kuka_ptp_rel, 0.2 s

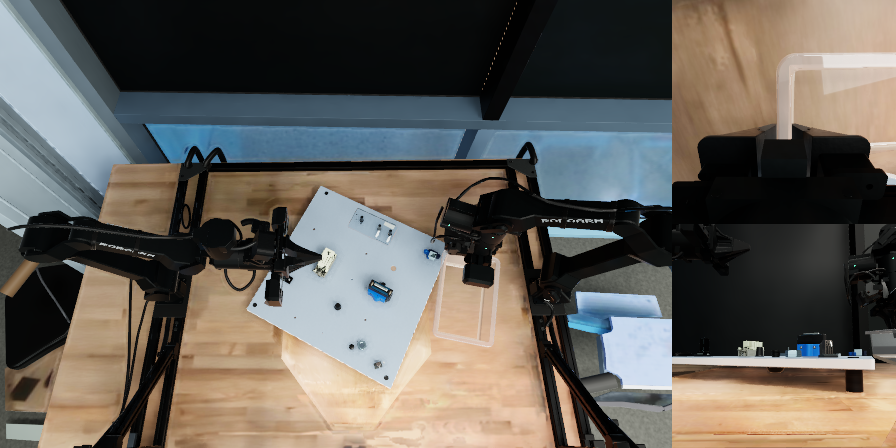R joints -19 74 48 -64 1 -8, 181 -64 86, 0 -1 -100, 19 98 -1, 12. Camera 480 311 1054, 2 -43 -90, -100 -1 -2

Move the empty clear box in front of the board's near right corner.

PTP_REL {A1 -0.02, A2 -0.05, A3 -0.34, A4 0.26, A5 0.05, A6 -0.04}
GRIP(0.0)
